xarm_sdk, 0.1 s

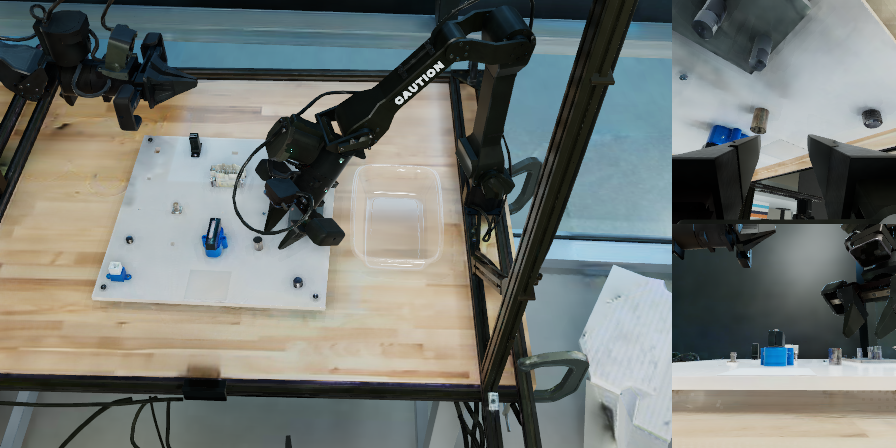R 362 133 73, 53 31 -79, -60 79 -9, 38. Camera 237 900 1015, 2 -64 -76, -100 -3 0
arm.set_servo_cartesian([361.8, 133.4, 73.0, -173.6, 37.1, -138.9])
arm.set_gripper_position(406)

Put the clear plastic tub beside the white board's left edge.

arm.set_servo_cartesian([342.4, 138.4, 76.7, -170.7, 32.8, -144.8])
arm.set_gripper_position(408)
